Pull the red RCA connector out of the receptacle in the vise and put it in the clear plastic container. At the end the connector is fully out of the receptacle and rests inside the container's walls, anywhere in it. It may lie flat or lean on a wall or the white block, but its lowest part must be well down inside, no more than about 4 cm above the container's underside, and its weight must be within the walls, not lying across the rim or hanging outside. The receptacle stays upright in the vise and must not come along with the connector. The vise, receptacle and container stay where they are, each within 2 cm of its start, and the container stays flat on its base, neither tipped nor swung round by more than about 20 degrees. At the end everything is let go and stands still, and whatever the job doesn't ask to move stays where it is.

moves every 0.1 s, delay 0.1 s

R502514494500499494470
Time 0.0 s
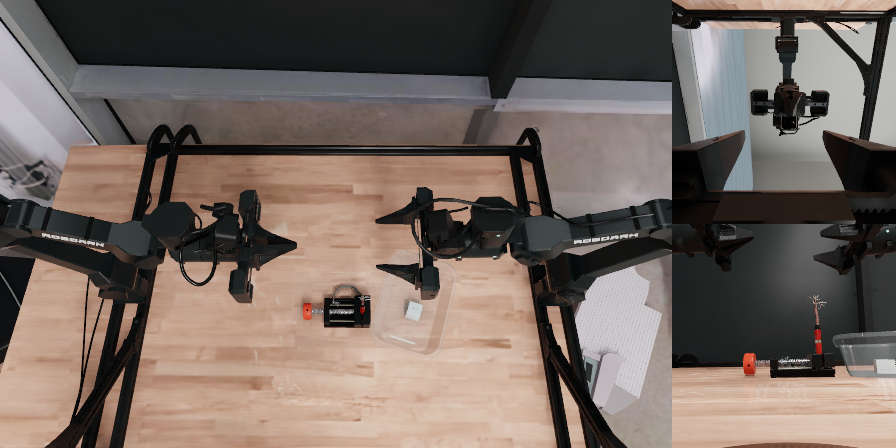C564 R513689329400509501499501400080

R503527487500498488470
R505547480501496480481
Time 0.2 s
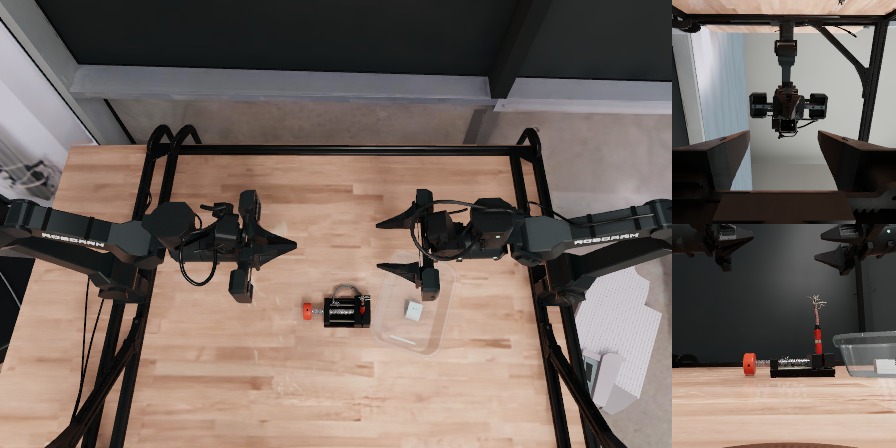C564 R513694327401517500500501400054

R505559477501495475500
R504565476501494473500
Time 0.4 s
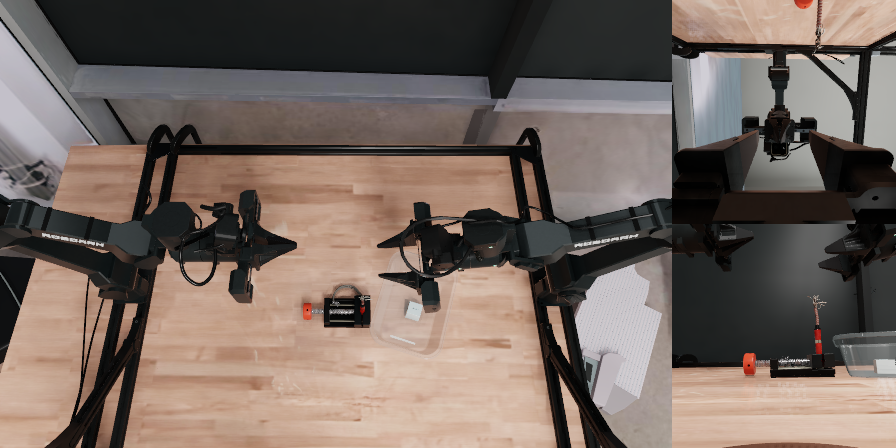C564 R515705322406533497504501400051

R502566479501495473500
R499556485501496477500
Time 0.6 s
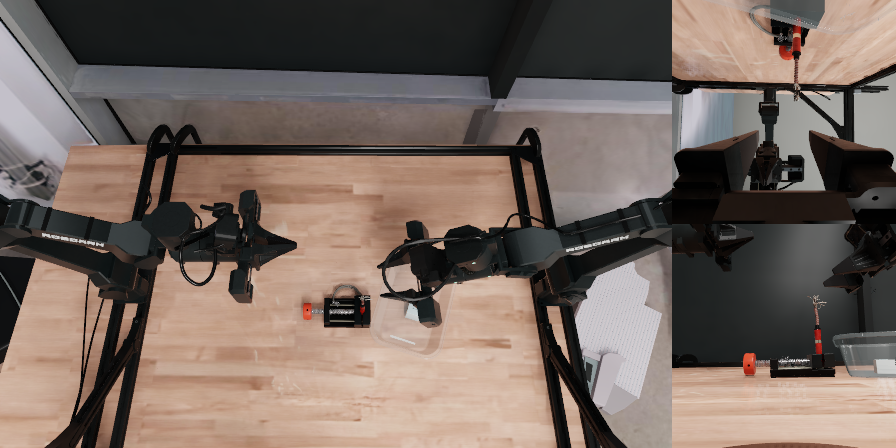C564 R516718318414550494508501400051

R497546490501496481500
R497532495500497487500
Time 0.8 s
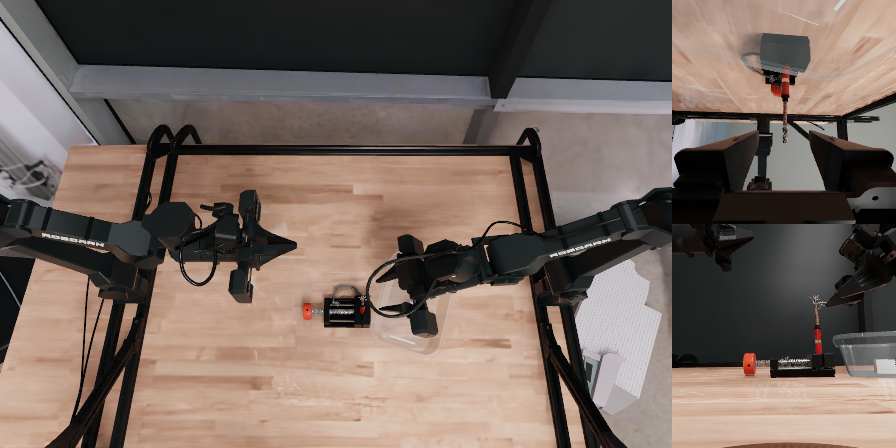C564 R516727316422561492510500400051

R497522497500498491500
R498511499500499496500
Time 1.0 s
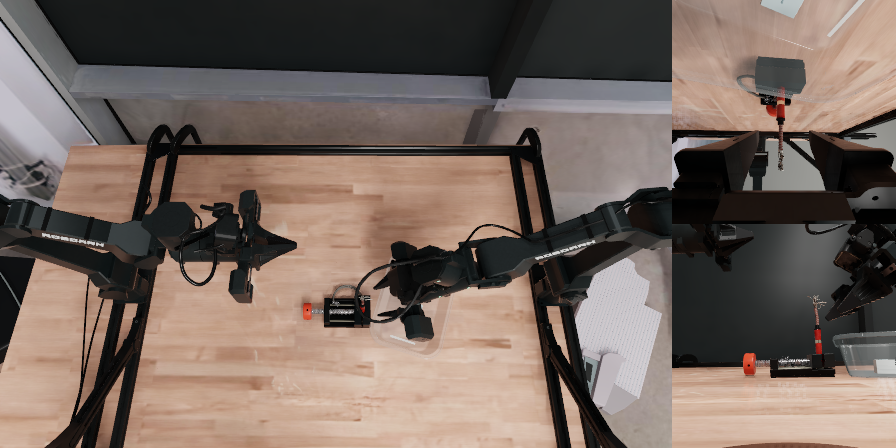C564 R515732316426567491511499401051

R499504500
hold
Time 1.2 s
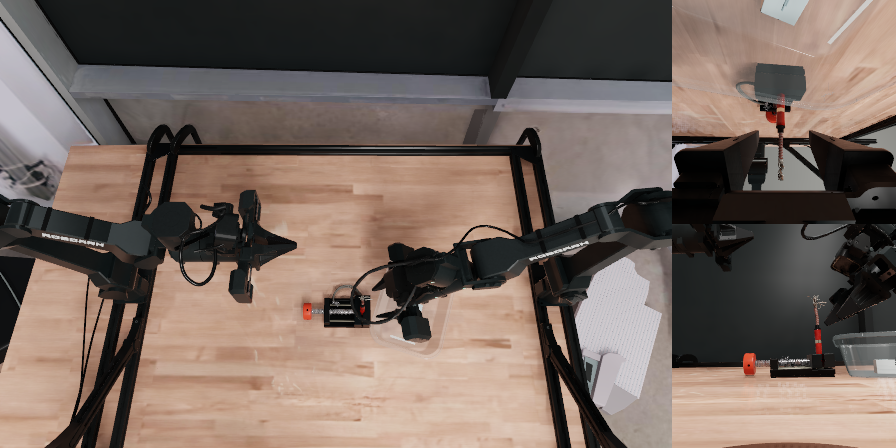C564 R515733315426567490511498401051

hold
R501502500
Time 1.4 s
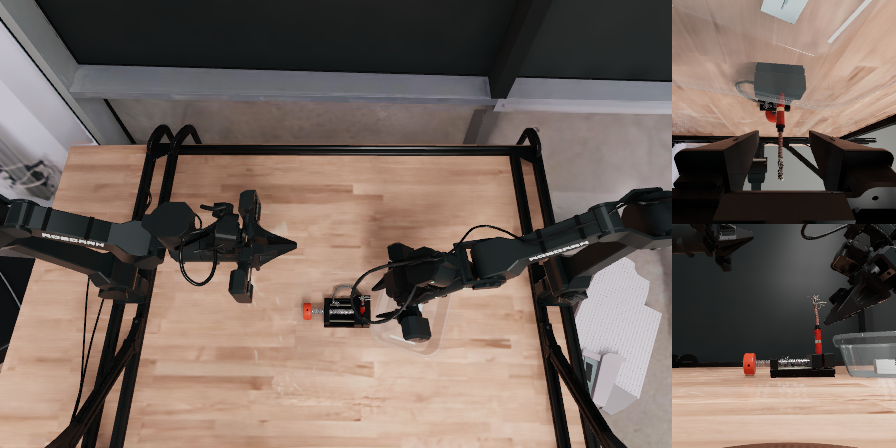C564 R515733316426567490511498401051

hold
hold
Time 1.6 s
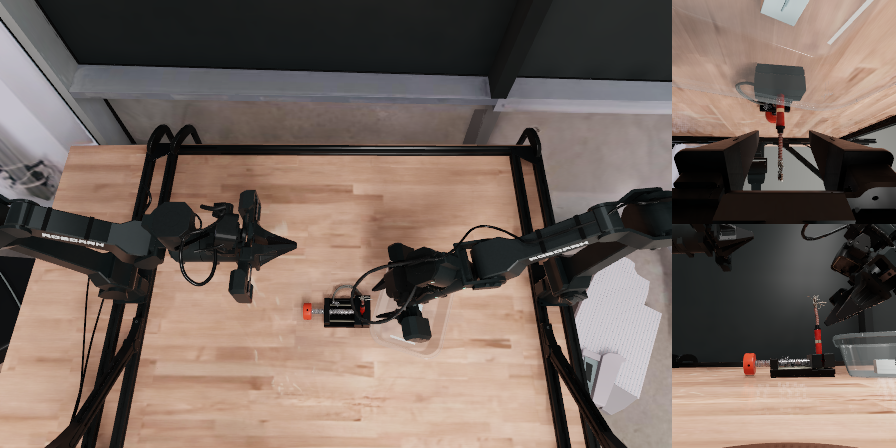C564 R515733316427567490512498401051

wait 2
R492508500500500500485
R483514501500501500485
